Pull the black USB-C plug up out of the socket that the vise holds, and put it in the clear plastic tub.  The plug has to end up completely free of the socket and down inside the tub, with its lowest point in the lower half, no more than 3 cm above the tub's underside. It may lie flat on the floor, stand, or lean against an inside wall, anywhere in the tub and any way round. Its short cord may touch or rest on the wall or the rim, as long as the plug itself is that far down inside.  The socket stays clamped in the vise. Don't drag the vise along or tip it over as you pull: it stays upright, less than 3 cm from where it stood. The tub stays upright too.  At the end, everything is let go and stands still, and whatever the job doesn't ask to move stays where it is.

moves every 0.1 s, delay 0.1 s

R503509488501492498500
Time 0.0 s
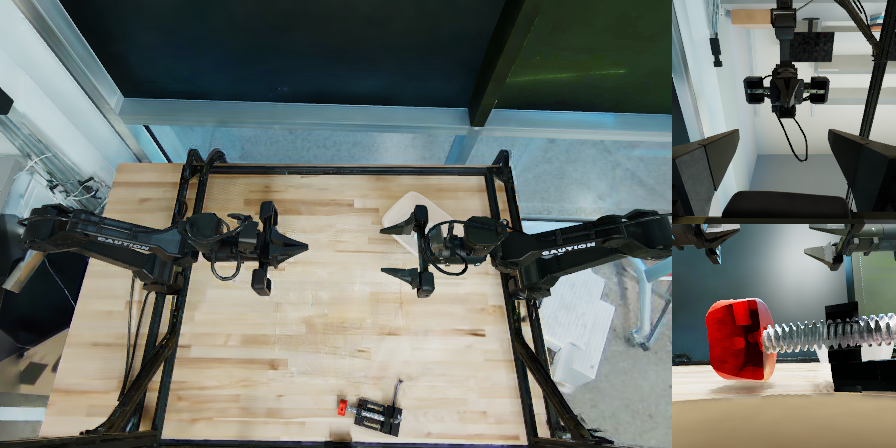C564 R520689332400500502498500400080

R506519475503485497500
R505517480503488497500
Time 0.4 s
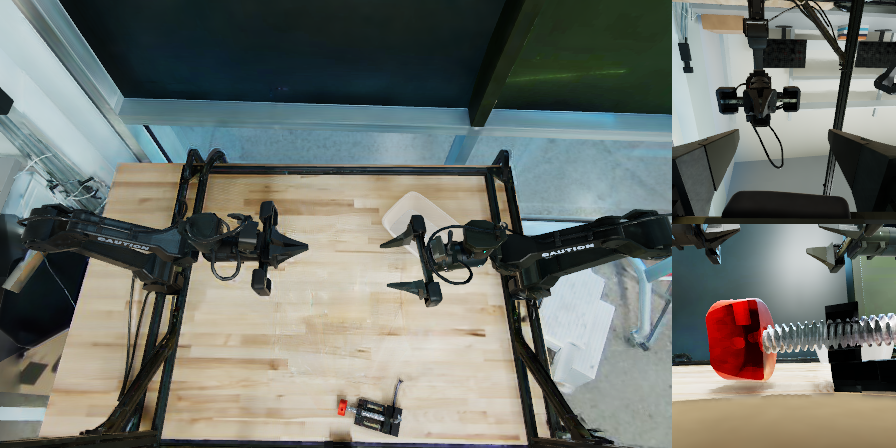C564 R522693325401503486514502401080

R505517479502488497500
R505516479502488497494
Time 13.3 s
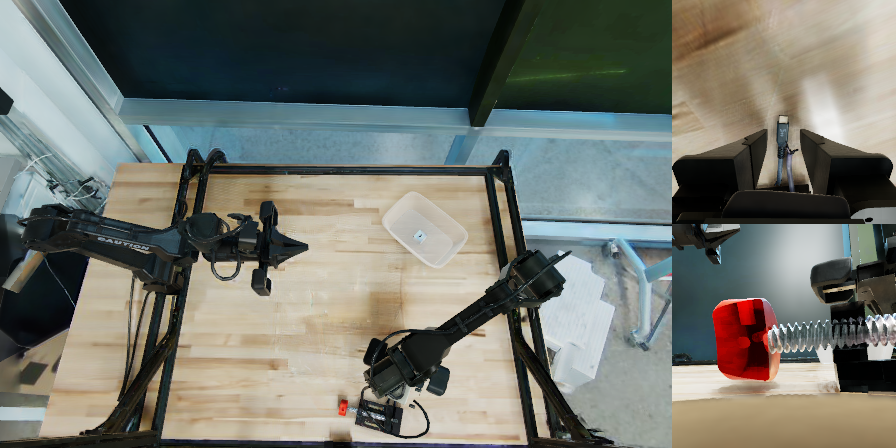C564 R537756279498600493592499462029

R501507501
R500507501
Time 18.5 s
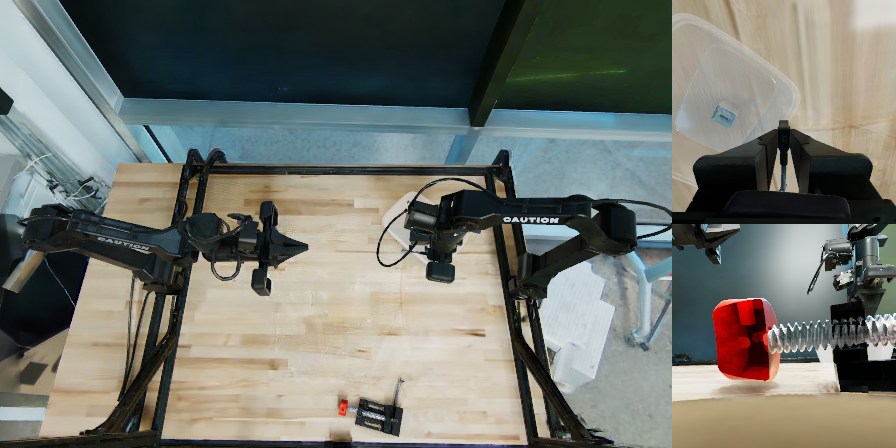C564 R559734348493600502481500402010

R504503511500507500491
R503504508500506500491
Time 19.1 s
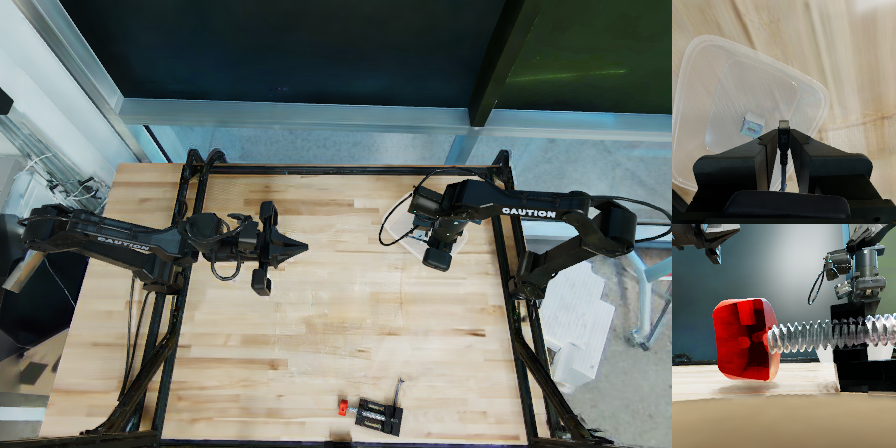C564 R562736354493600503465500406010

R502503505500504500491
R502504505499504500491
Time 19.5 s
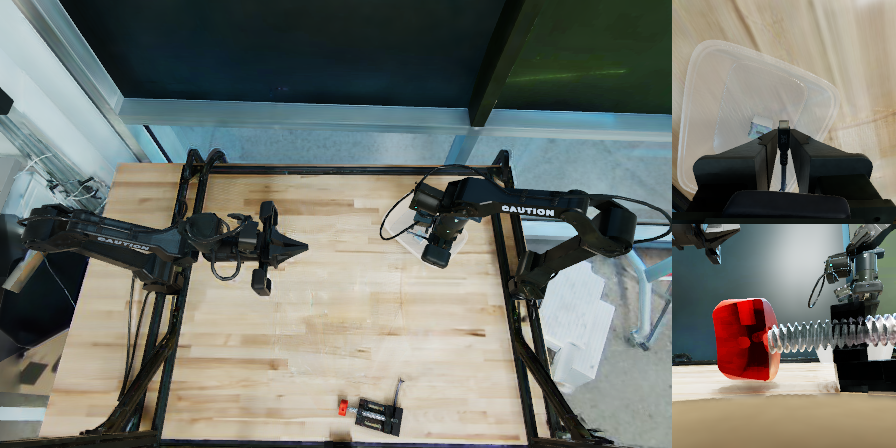C564 R563737357493600503460500408010

R501502502
hold
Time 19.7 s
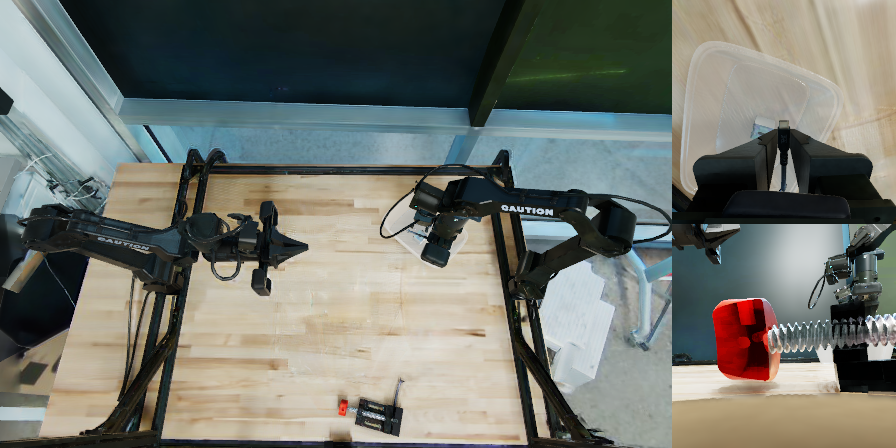C564 R563738357493600503458500409010

hold
hold
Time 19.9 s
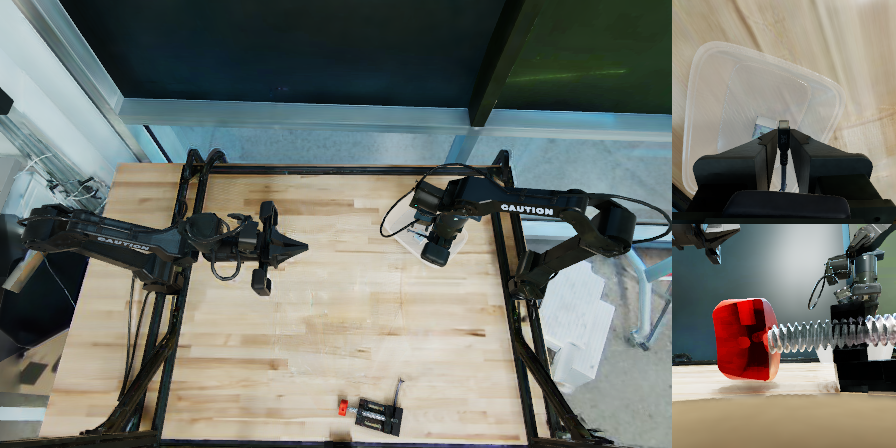C564 R563738357493600503458500409010

hold
R500515500
R500526500
R500524499
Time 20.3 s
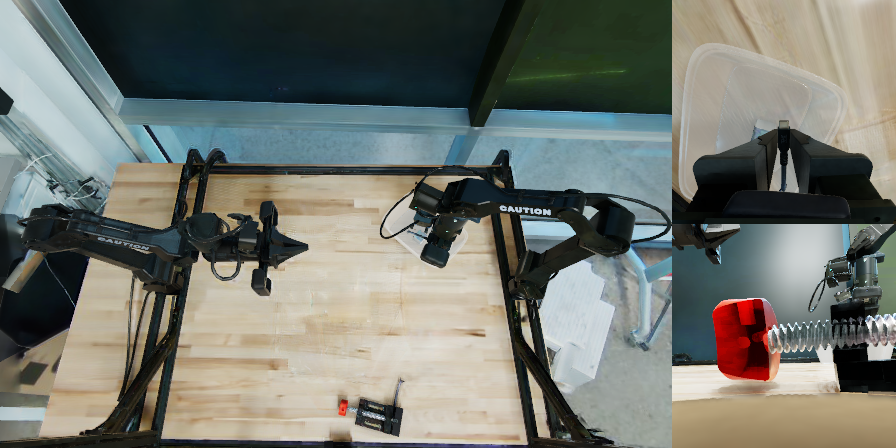C564 R563741357494600503458500409010

R500519500
R500517500
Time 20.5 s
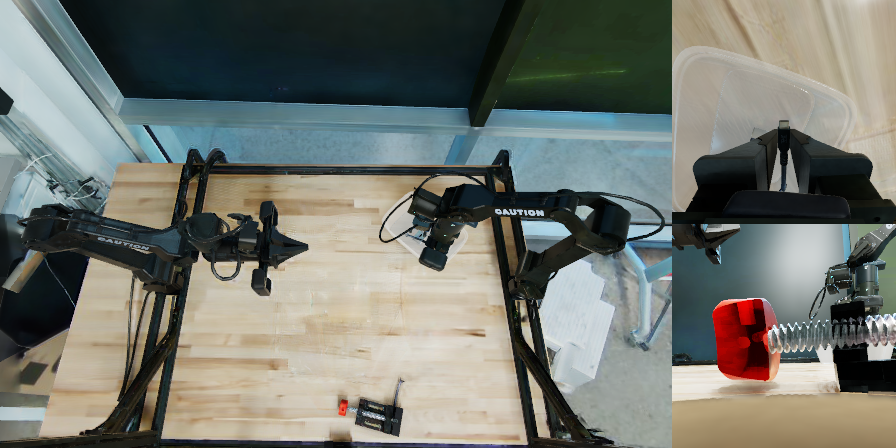C564 R563746357494600503458500409010

R500516500
R500513500
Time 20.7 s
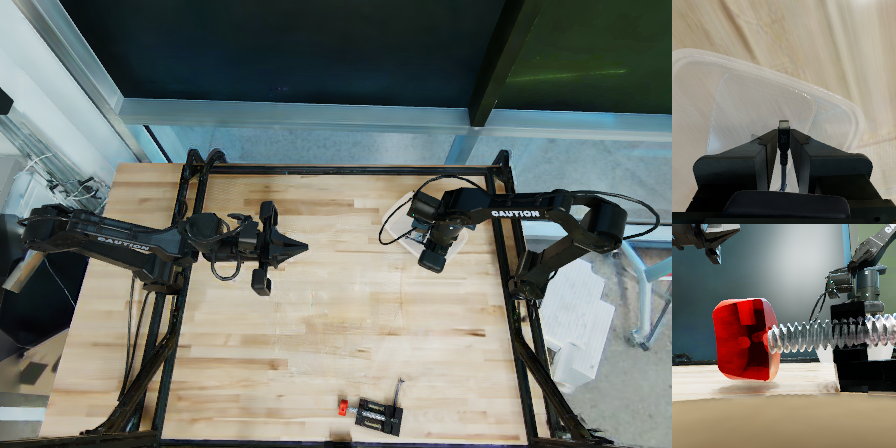C564 R563749357494600503458500409010

R500510500
R500508500
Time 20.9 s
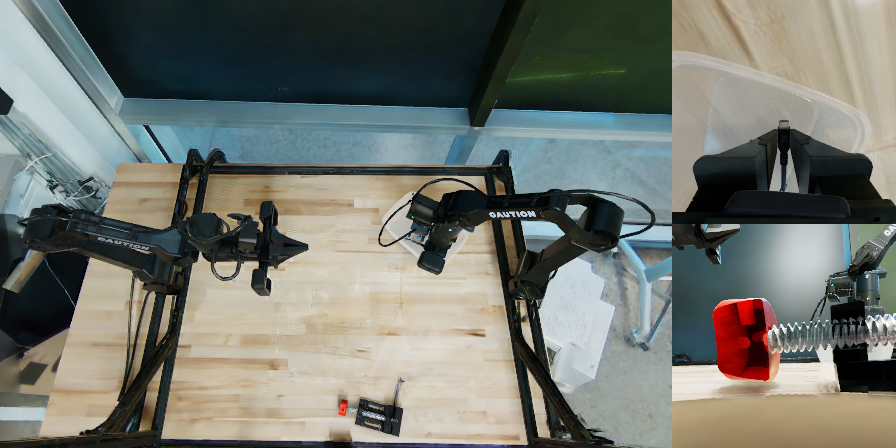C564 R563751357494600503458500409010

R500507500
R500507500
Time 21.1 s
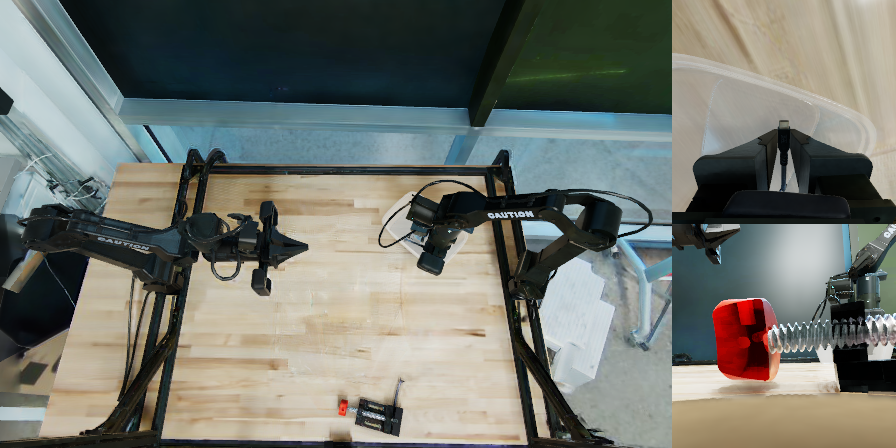C564 R563753357494600503458500409010

R500506500
R500506500
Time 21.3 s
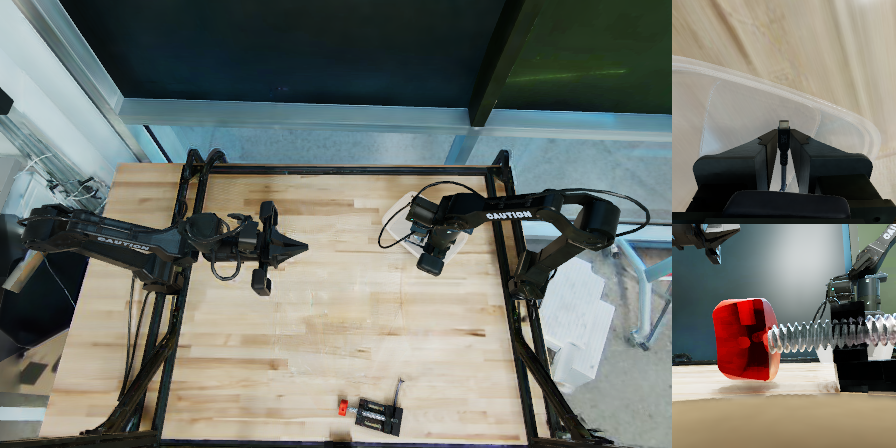C564 R563754357494600503458500409010

R500505500
R500503500
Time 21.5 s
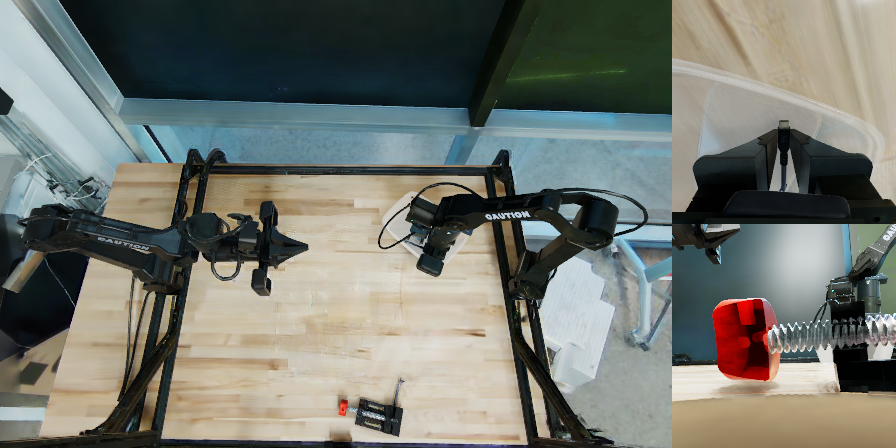C564 R563755357494600503458500409010

hold
hold
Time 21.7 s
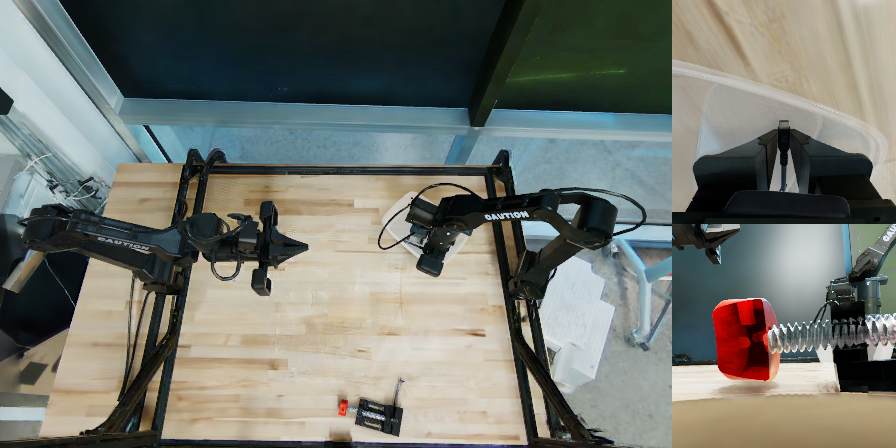C564 R563756357494600503458500409010

hold
R500500500500500500514
R501500500500500500511
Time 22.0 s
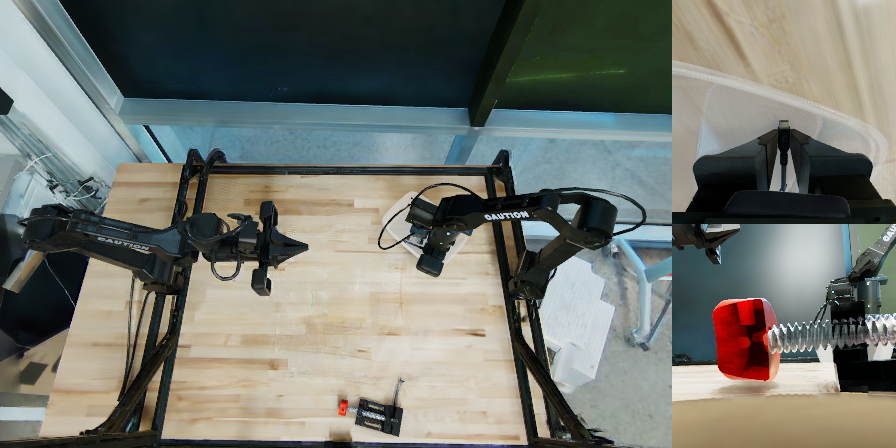C564 R563756357494600503458500409011

R500500500500500500509
hold
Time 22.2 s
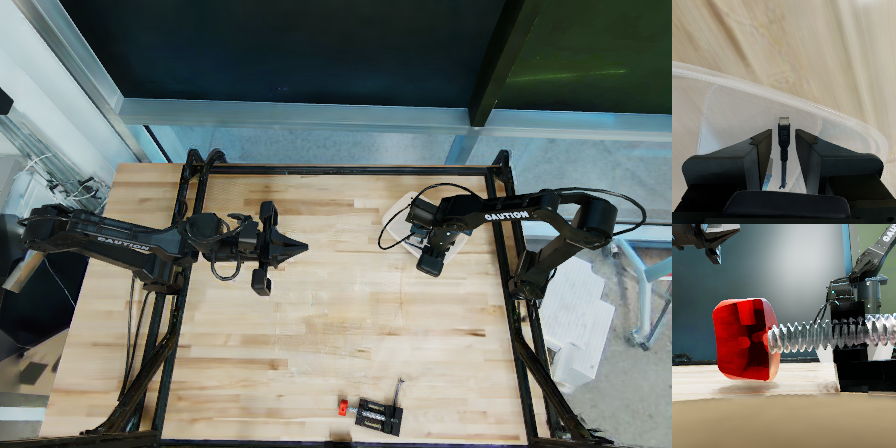C564 R563756357494600503458500409020

hold
hold
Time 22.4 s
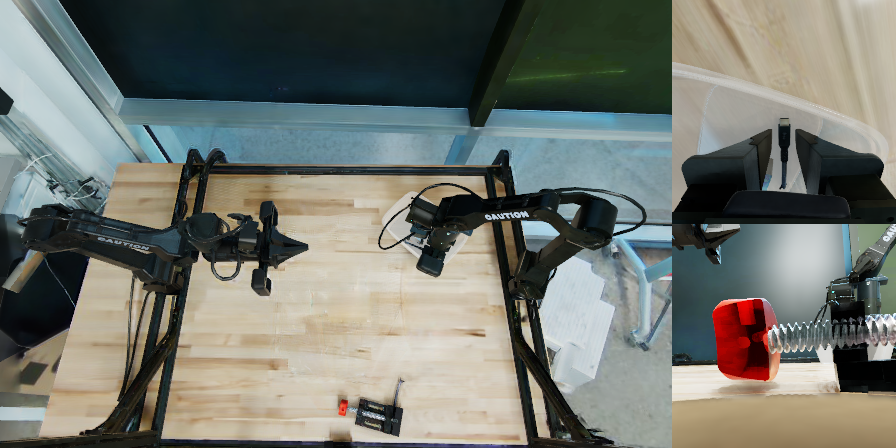C564 R563756357494600503458500409020

R500484500
R501469499
R504456498
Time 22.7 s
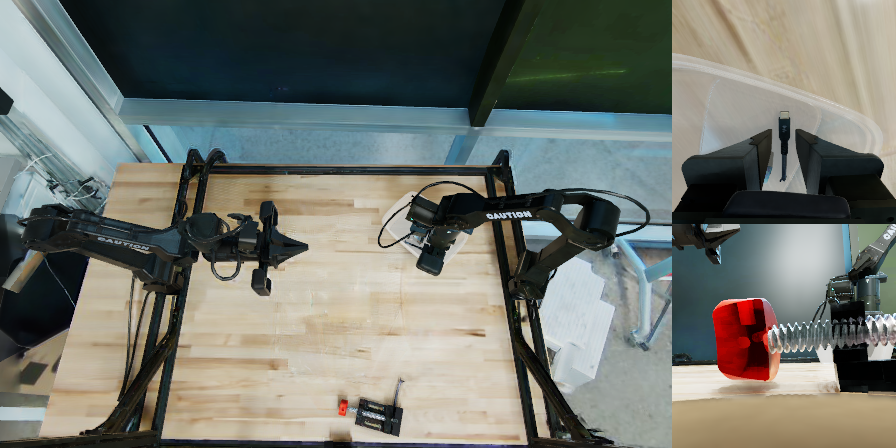C564 R563752357493600503458500409020

R508451496
R515451493
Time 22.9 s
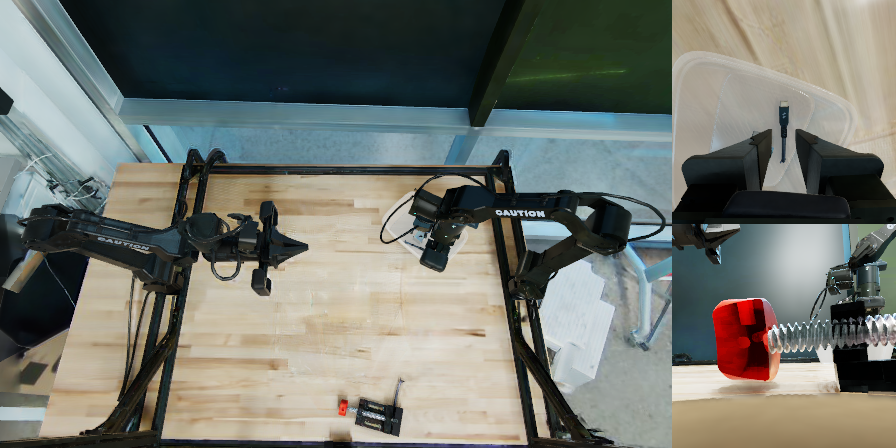C564 R564743357494600503458500409020

R521454491
R514474494
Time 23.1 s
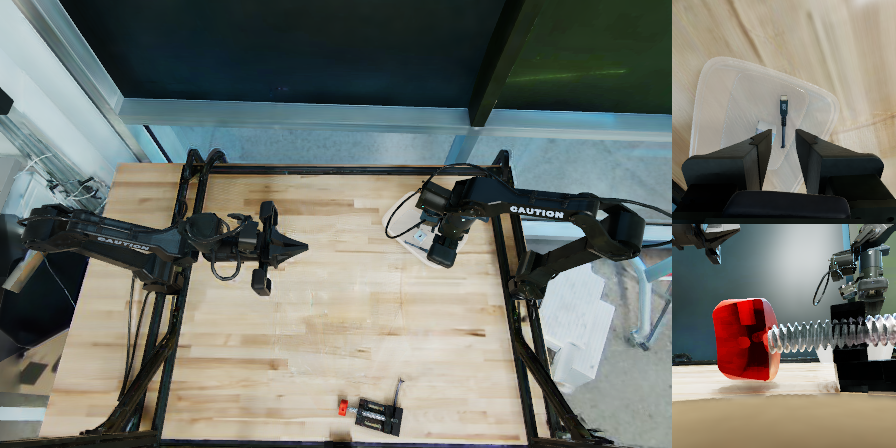C564 R567733355493600503458500409020

R504491498
hold
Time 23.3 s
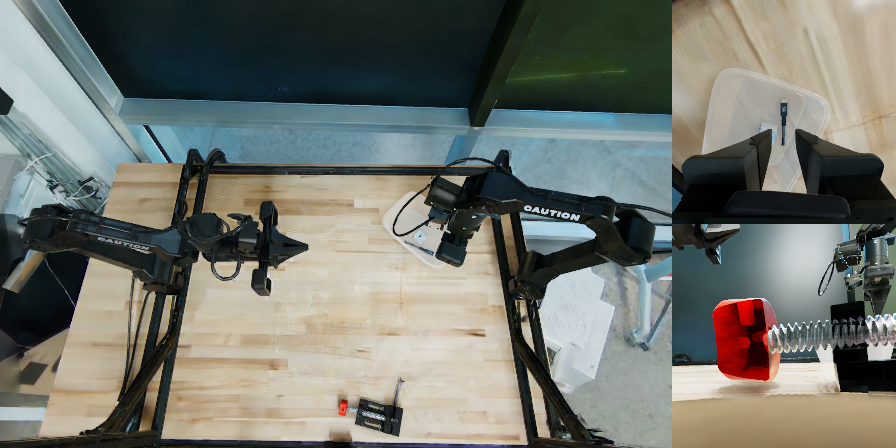C564 R569729354494600503458500409020

hold
hold
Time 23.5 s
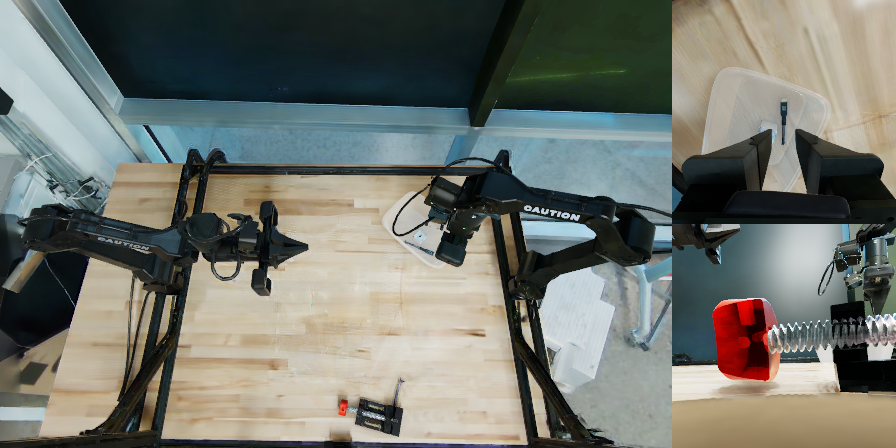C564 R569729354493600503458500409020

hold
hold
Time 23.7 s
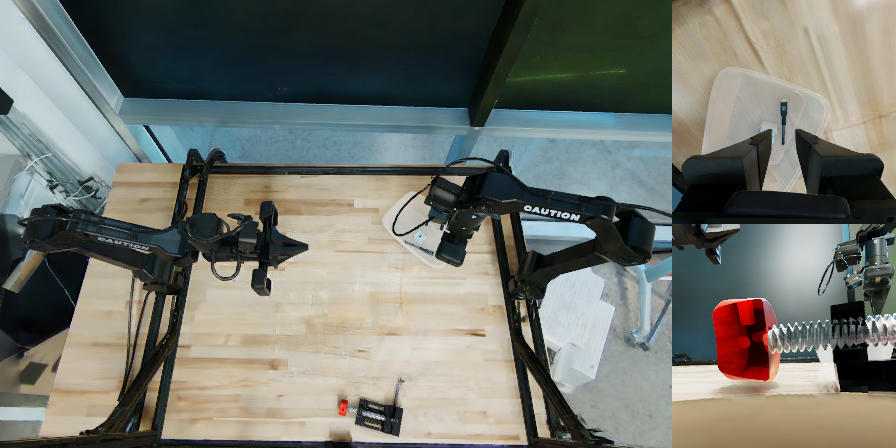C564 R569729354493600503458500409020

hold
hold
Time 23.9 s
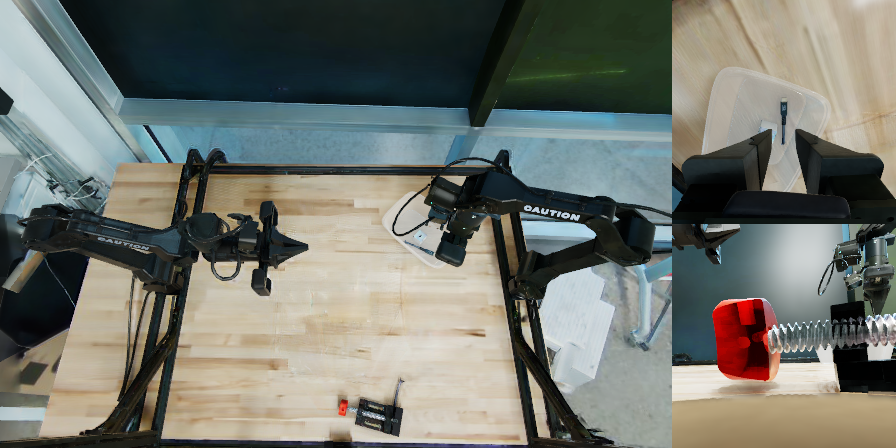C564 R569729354493600503458500409020

hold
hold
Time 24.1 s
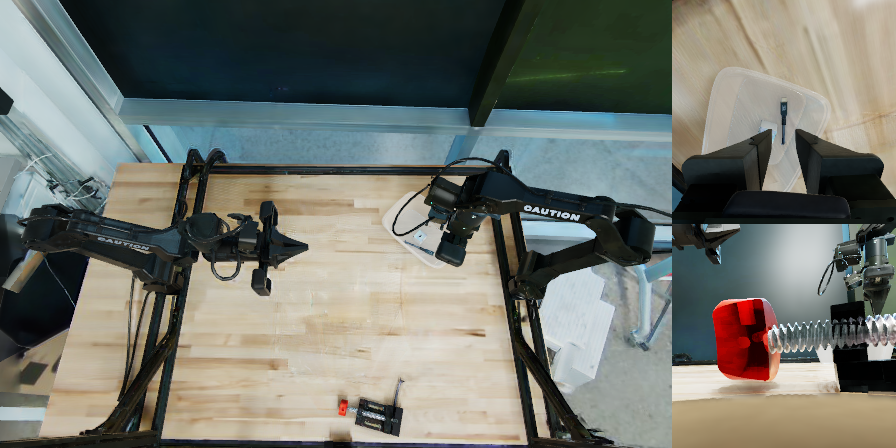C564 R569729354493600503458500409020

hold
hold
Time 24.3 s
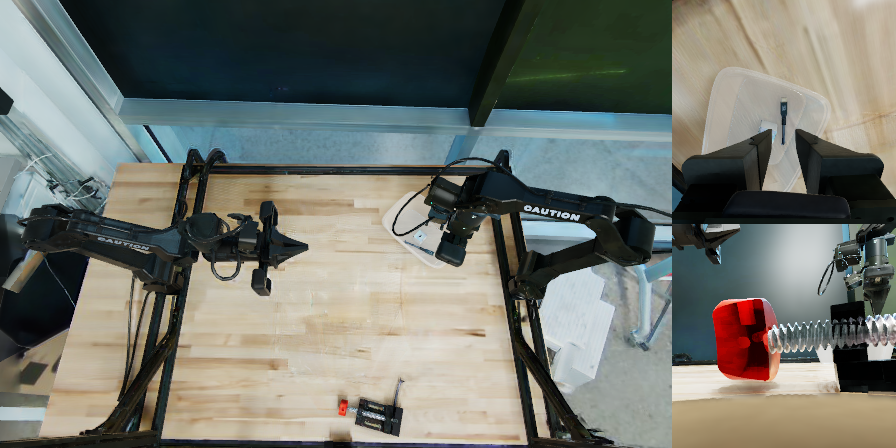C564 R569729354493600503458500409020

hold
hold
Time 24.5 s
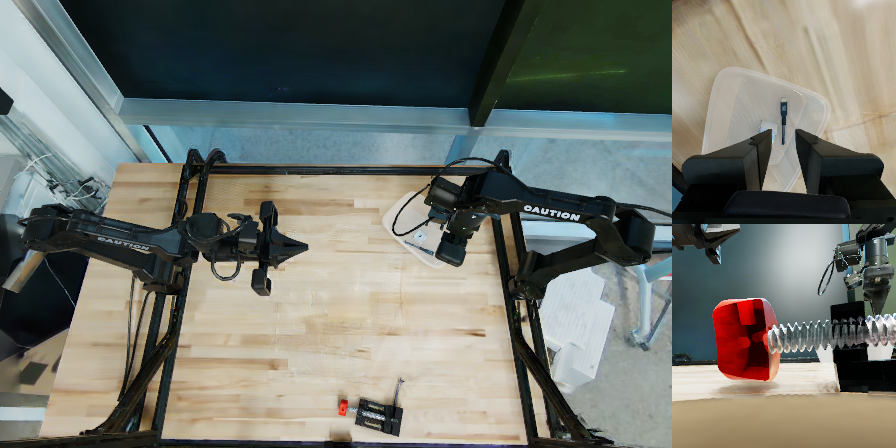C564 R569729354493600503458500409020

done
